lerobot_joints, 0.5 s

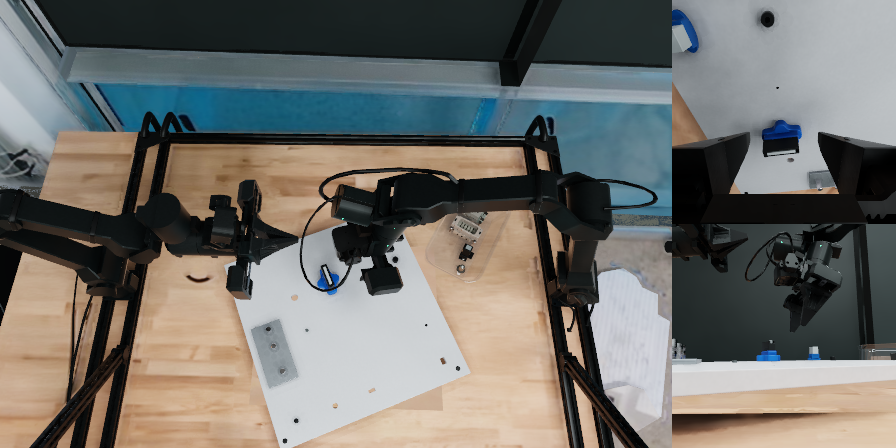R joints -7 110 88 -51 -9 -21, 426 -22 107, 30 13 -94, -27 96 4, 63. Camera 456 314 1014, 2 -42 -91, -100 -3 -1
{"j1.pos": -6.7, "j2.pos": 110.0, "j3.pos": 87.5, "j4.pos": -51.0, "j5.pos": -9.4, "j6.pos": -20.7, "grip.pos": 79}

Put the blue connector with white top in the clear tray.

{"j1.pos": -5.2, "j2.pos": 116.5, "j3.pos": 94.5, "j4.pos": -48.8, "j5.pos": -9.9, "j6.pos": -23.9, "grip.pos": 85}
